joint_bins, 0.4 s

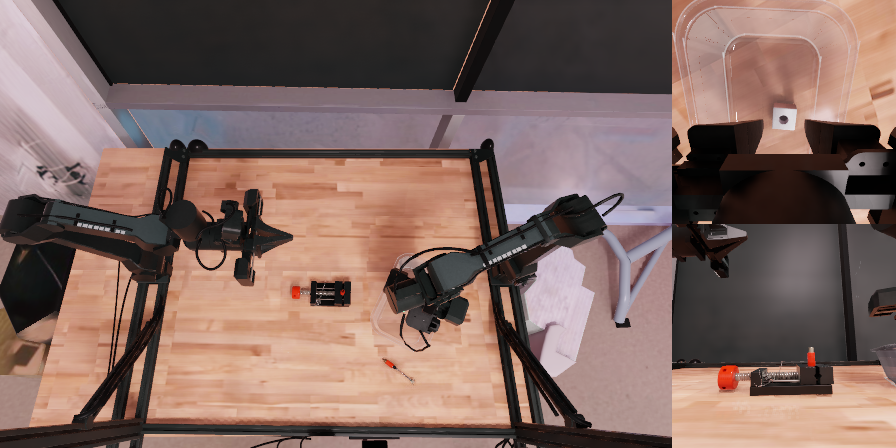R joints 19 90 55 -55 0 -46, 239 82 50, 0 -1 -100, -91 42 0, 45. Camera 468 303 1025, -3 -40 -92, -100 0 3

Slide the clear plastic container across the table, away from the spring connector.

127 137 120 143 127 129 144
